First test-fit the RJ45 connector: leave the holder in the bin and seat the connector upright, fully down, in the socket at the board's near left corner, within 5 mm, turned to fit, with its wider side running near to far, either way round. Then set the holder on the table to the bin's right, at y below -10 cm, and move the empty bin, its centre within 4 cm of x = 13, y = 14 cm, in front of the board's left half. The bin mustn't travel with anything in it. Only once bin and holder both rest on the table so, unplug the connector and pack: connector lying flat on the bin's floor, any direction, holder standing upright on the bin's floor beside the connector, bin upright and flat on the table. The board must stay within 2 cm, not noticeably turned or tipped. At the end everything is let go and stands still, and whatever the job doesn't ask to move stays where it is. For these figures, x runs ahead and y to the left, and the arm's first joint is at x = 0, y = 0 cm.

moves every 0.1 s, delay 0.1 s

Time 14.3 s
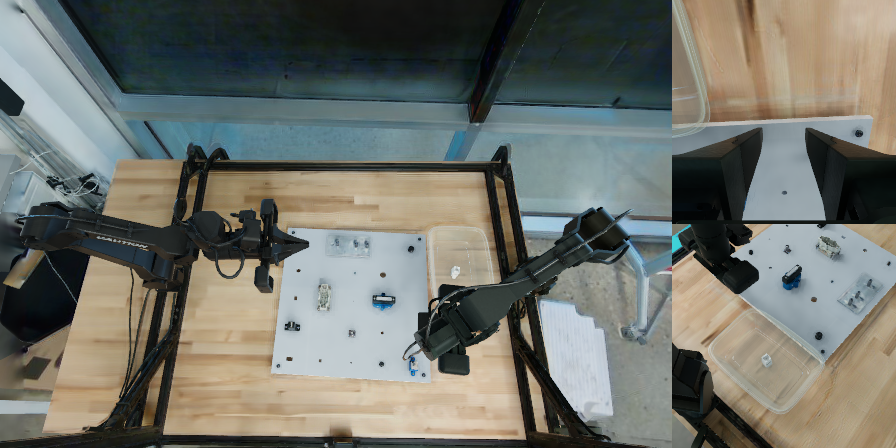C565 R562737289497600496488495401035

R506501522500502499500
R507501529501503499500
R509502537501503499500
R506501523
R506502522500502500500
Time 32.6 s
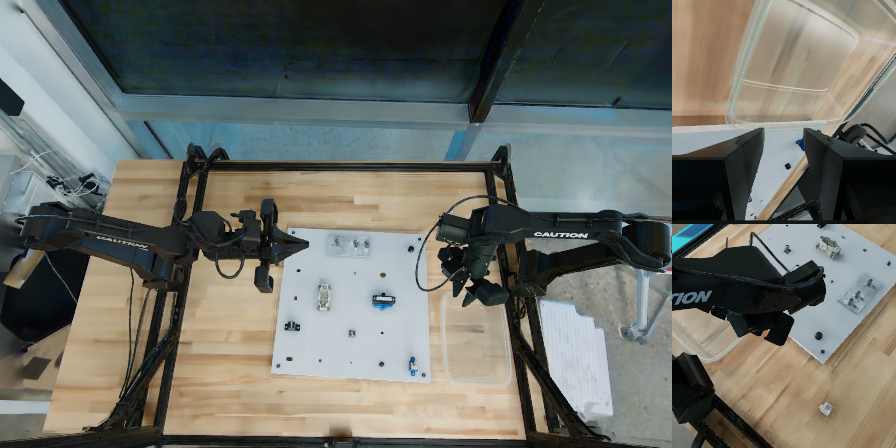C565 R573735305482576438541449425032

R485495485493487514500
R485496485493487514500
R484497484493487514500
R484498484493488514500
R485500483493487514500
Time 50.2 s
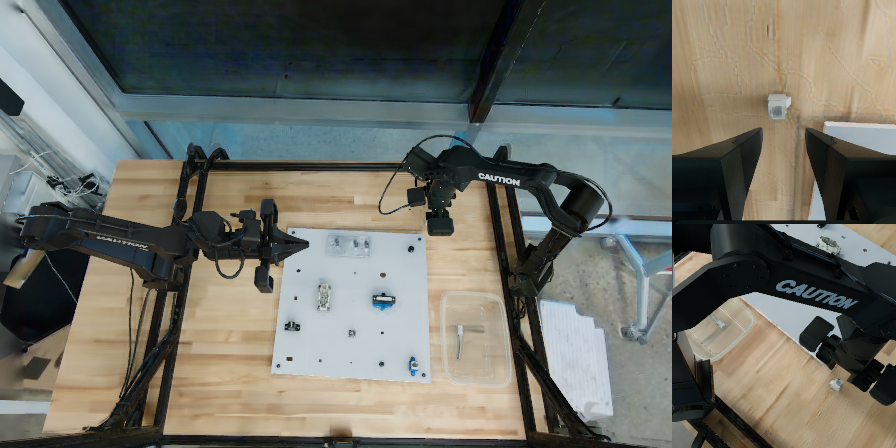C565 R563744366499600496500496400035

R498500499
hold
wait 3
R503508503
R505515506500498501500
R505513505
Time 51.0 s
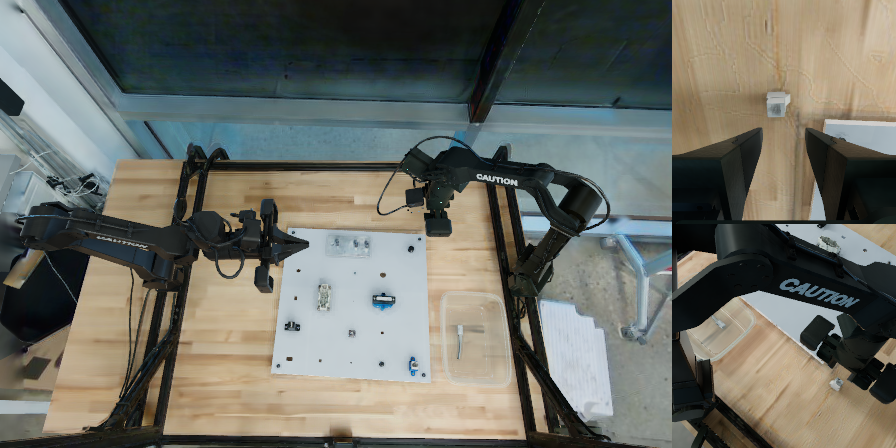C565 R563746366499600496500496400035

R502511502
R500512500
R501513501
R501510501500499500500
R501508500
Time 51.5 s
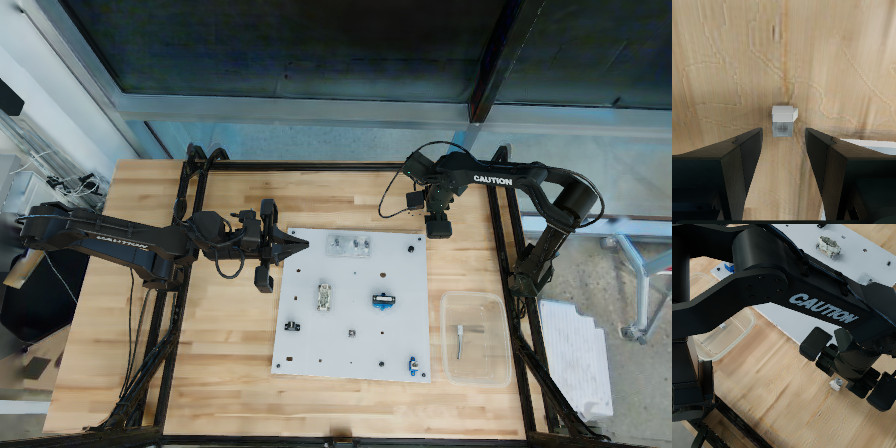C565 R564751367498600496501496400035

R501505500
R500504500
R500505500
R500507500
R500506500
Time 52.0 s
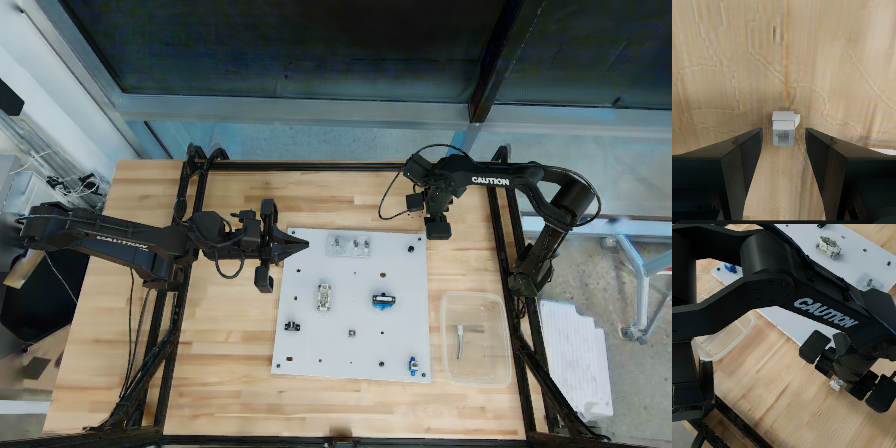C565 R564754367498600496502496400035

R500504499
R501502499500500500465
R501501500500500500465
R500501500500500500477
R500500500500500499482
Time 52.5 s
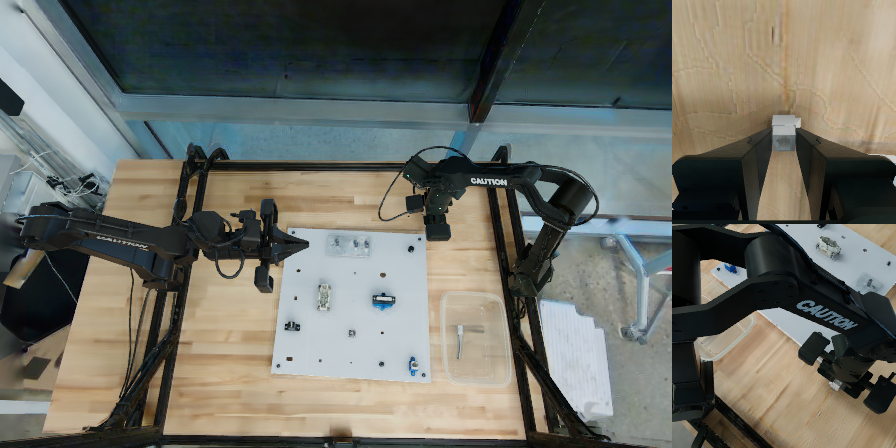C565 R564756367498600496502496400018

R500500500500500500482
R500500500500500500482
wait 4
R500487500
R500475500
R501458497
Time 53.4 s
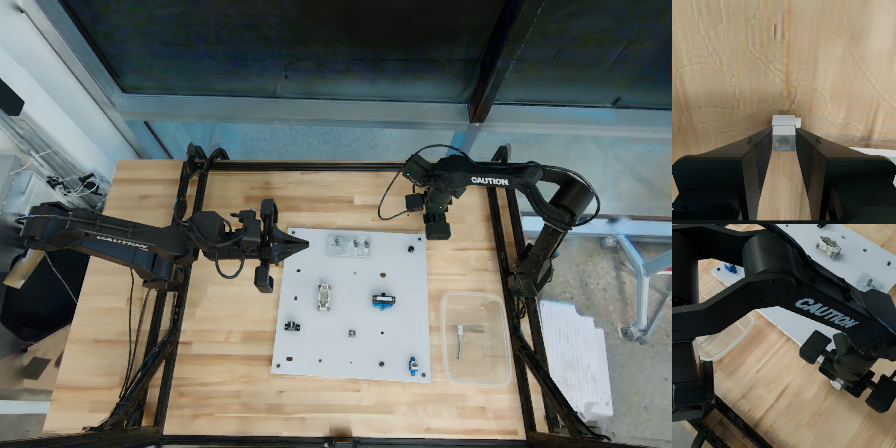C565 R564753367498600496502496400018

R502449492
R505462481
R509482470500501500490
R510493466
R506495478
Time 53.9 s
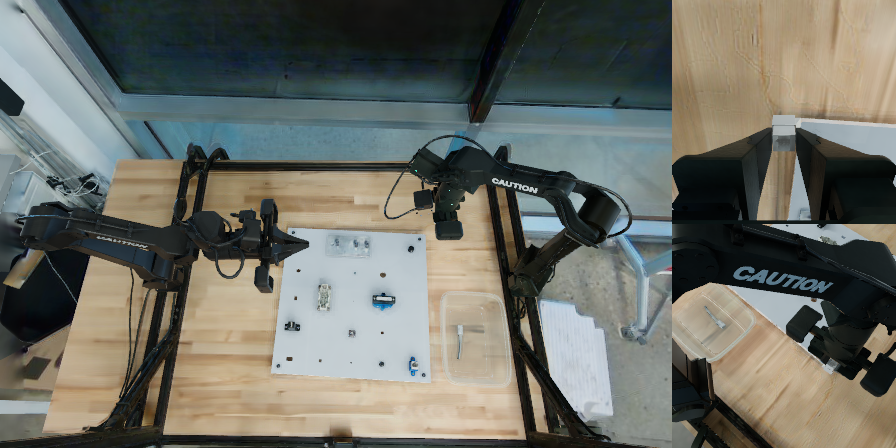C565 R566736359498600496502496400018

R507498477500501500490
R509500471
R511501464499502500490
R507500476
R507500476
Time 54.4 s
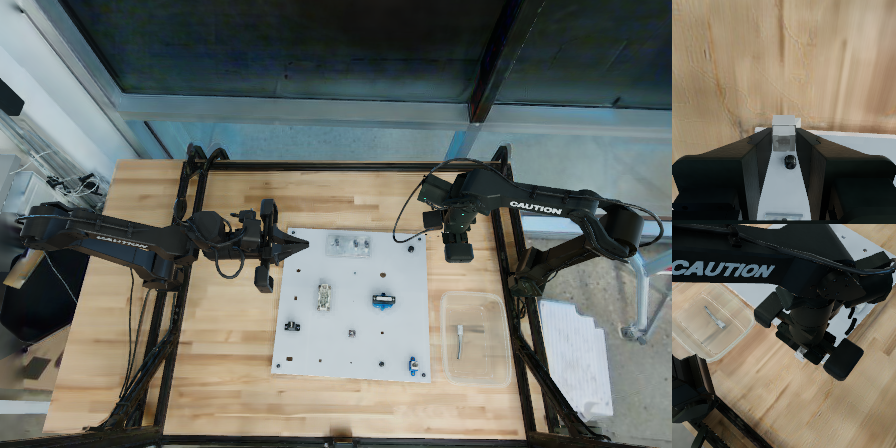C565 R570736345499600496500496400018

R509500470
R511500463
R508500476
R507500476500501500490
R509500470
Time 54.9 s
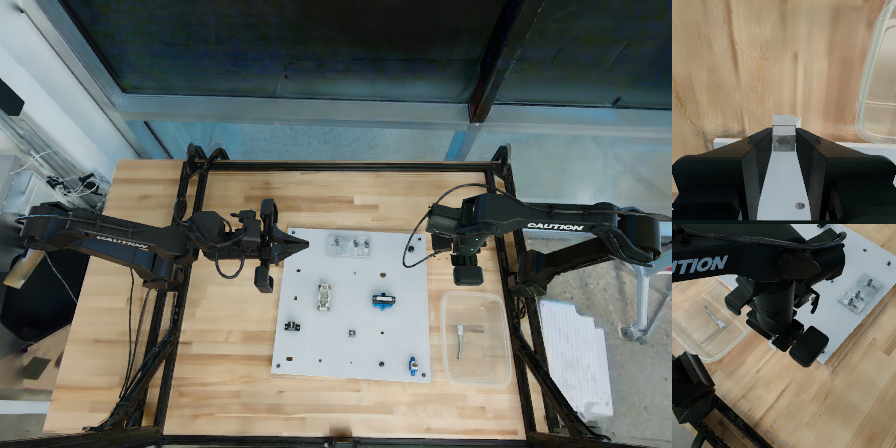C565 R574735331499600496500496400018

R511500463499502500490
R508500476
R508501476
R509500470
R511500464500502500490
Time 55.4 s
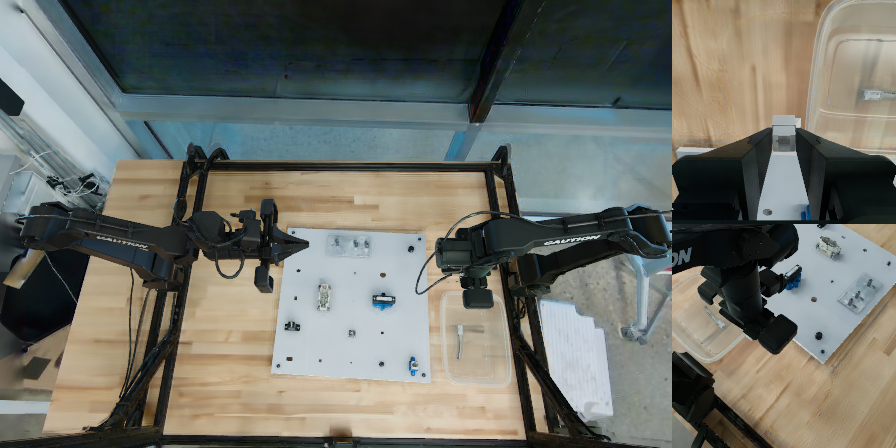C565 R577735317499600496499496400018

R507500476
R507500476
R509500470
R511500464
R507500476
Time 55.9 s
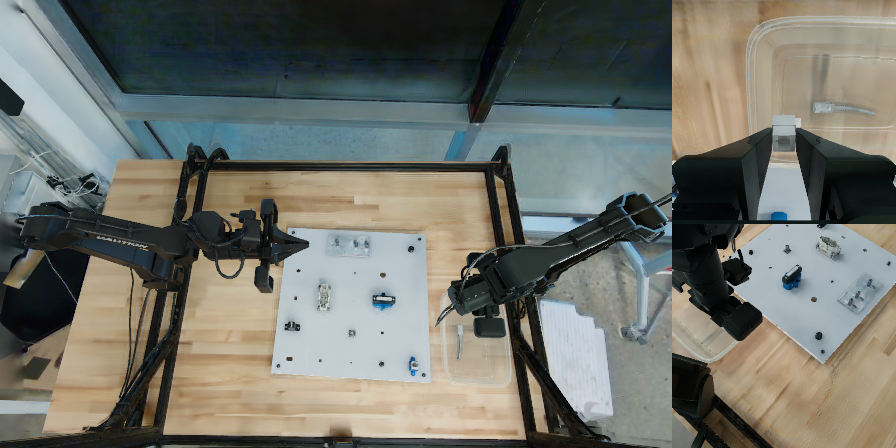C565 R582735302499600497497497400018

R506504477499501500490
R508508471
R510510467
R506519479500501500490
R502526491
